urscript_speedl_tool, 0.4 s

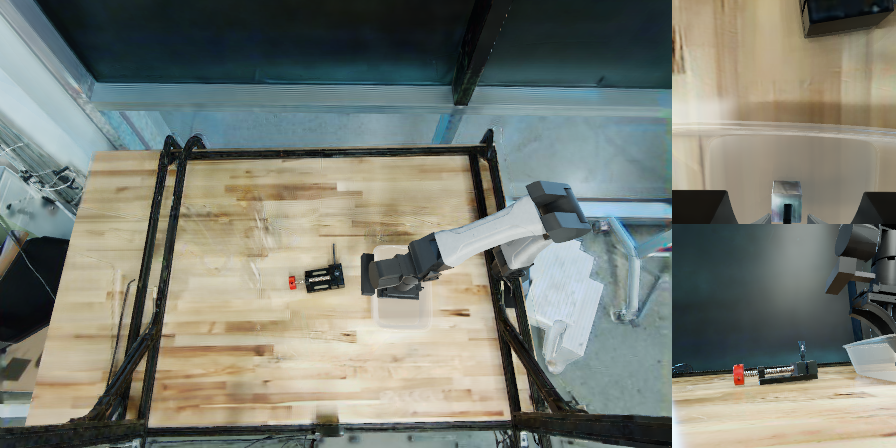R 170 1026 262, -21 98 0, 0 0 100, 30. Camera 1067, 0 92 39, 100 0 0

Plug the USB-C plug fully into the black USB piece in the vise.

speedl(in_tool([0.000, -0.001, -0.001, 0.00, 0.00, 0.00]), a=5)
rq_move(255)
